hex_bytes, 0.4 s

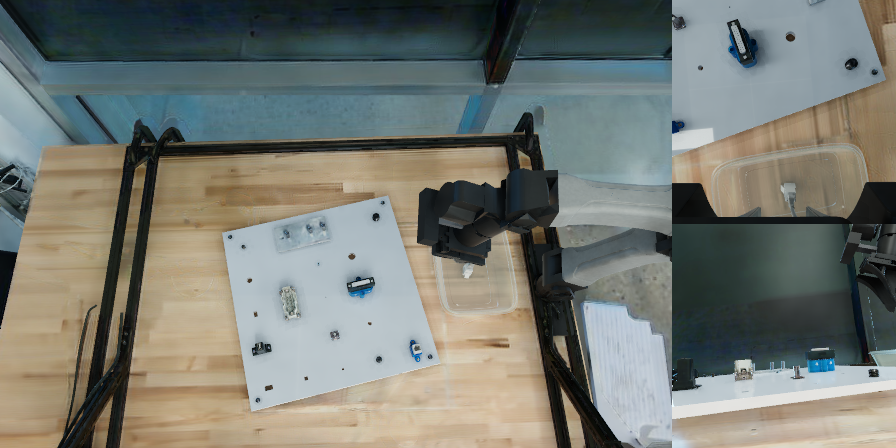R 226 901 324, -33 94 5, 10 -2 99, 39. Camera 1062, -1 92 39, 100 1 0

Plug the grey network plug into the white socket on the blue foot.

7D080A8128067E080E74D
